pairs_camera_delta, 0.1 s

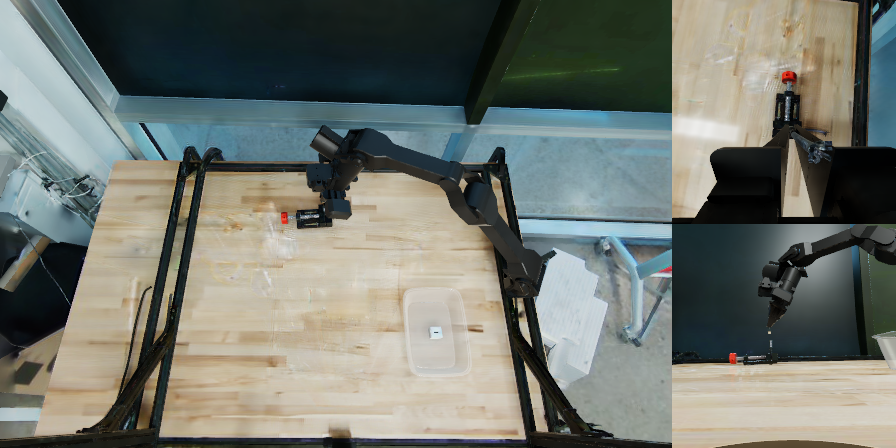R -33 -69 1036, -43 43 80, -12 -90 42, 5. Camera 1034, 0 -43 -90

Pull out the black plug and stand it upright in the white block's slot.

position x=+0 y=+9 z=-4 rotation rx=+0.0 ry=+0.3 rz=-0.1 grip=-5
